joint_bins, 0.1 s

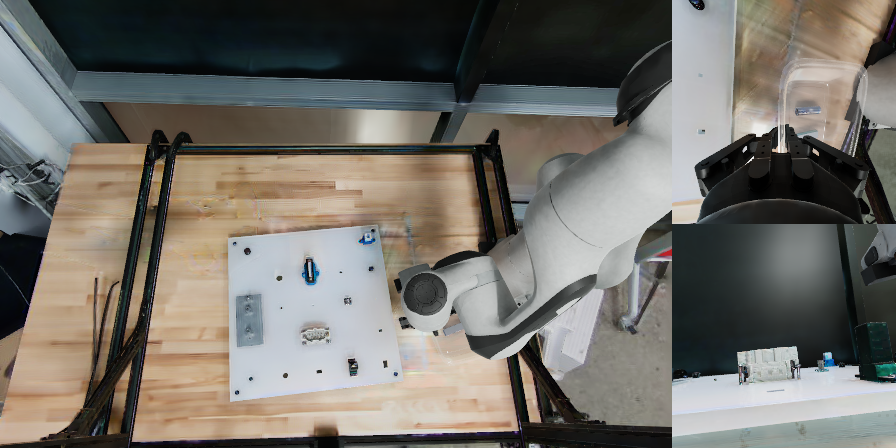R joints 5 -6 24 -170 12 150 49, 222 122 53, -25 -6 -97, -94 -23 26, 6. Camera 476 314 1041, -4 -40 -91, -100 2 4

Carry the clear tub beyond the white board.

128 120 127 132 128 113 127 1
